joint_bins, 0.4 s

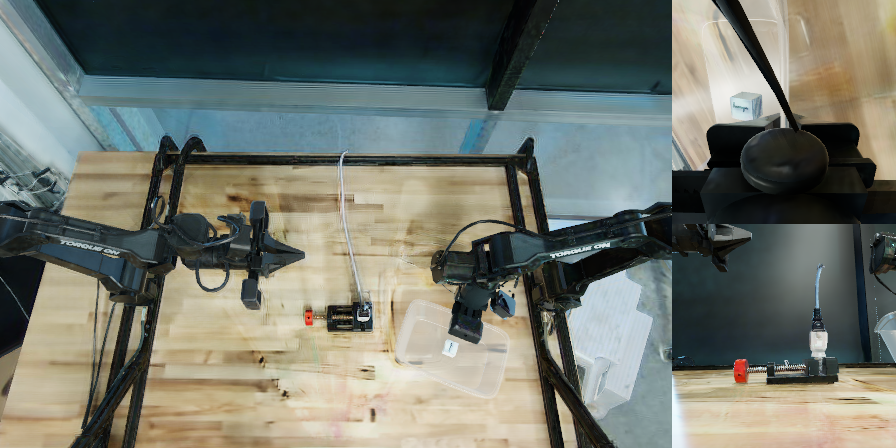R joints 1 73 37 -45 -20 -156, 215 65 64, 14 36 -92, -33 -86 -38, 2. Camera 472 299 1040, 1 -42 -91, -100 -2 0

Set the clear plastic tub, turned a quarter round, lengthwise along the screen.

172 156 149 137 129 132 0
